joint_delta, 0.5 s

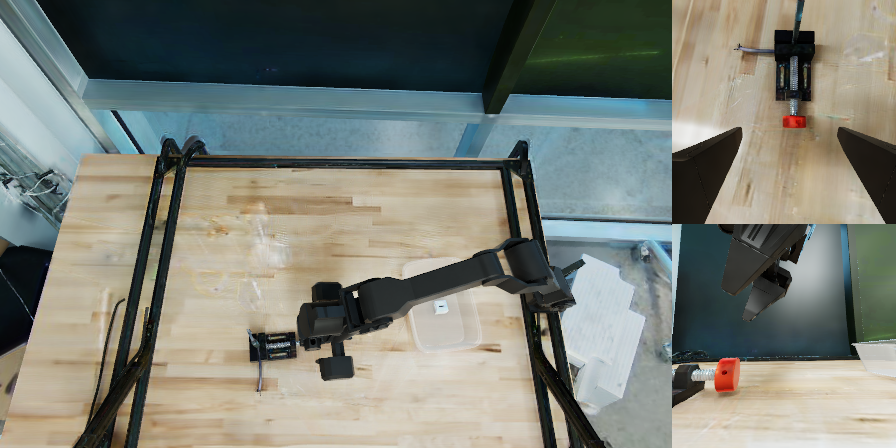R joints 13 123 101 -41 2 4, 509 111 97, 44 6 -90, 14 -99 0, 86. Camera 474 298 1056, 0 -42 -91, -100 -1 1

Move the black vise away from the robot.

done
